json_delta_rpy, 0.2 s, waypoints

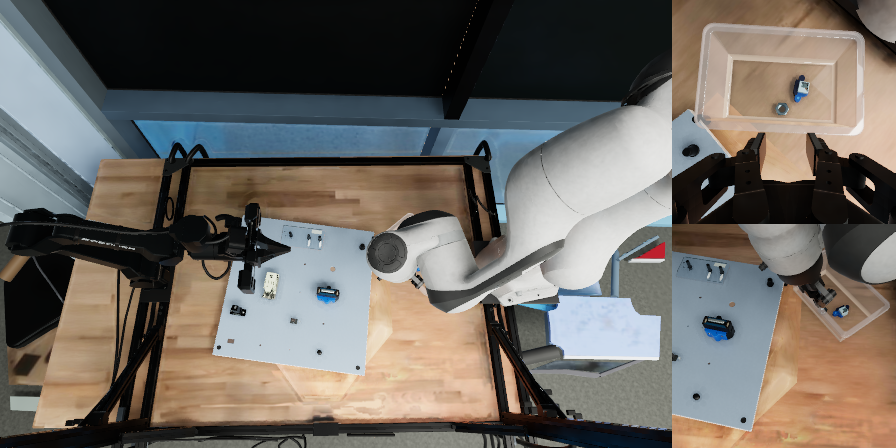R 274 15 122, -25 -21 -94, -68 74 2, 37. Camera 451 300 1072, -1 -39 -92, -100 0 1

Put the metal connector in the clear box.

{"arm": {"position": {"x": 32.4, "y": 14.7, "z": 2.5}, "rotation": {"roll": 1.1, "pitch": -0.1, "yaw": 4.0}}}
